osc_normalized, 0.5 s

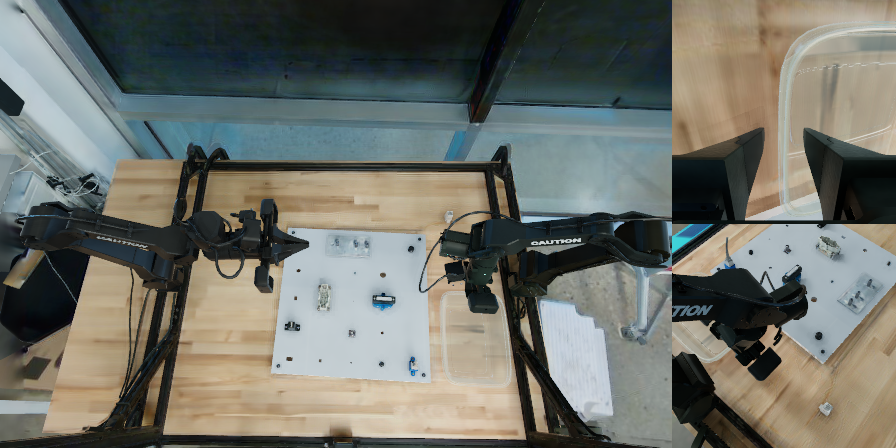R 138 36 45, 1 39 -92, 3 92 39, 32. Camera 467 290 1047, 1 -41 -91, -100 -2 -1

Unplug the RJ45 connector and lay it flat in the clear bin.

[0.091, -0.019, 0.287, 0.113, -0.204, 0.186, 0.17]
